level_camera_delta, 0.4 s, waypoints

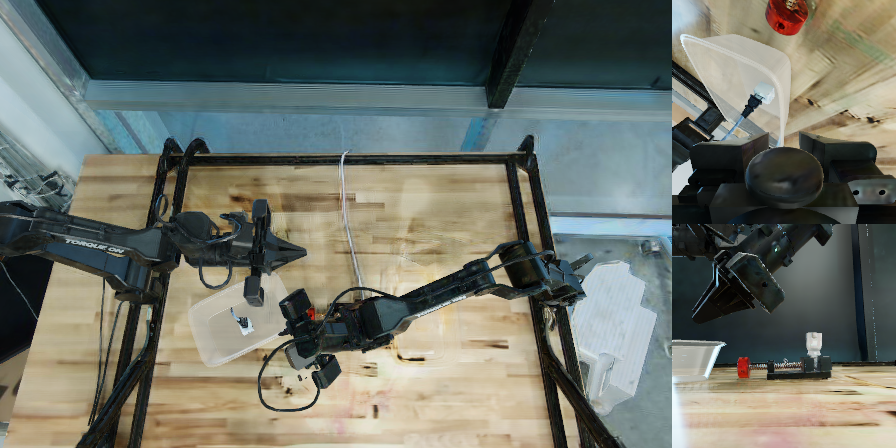R -114 939 182, -73 68 7, 39 50 -77, 30. Camera 1038, -1 91 43, 100 2 0

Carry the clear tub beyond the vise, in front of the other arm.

done
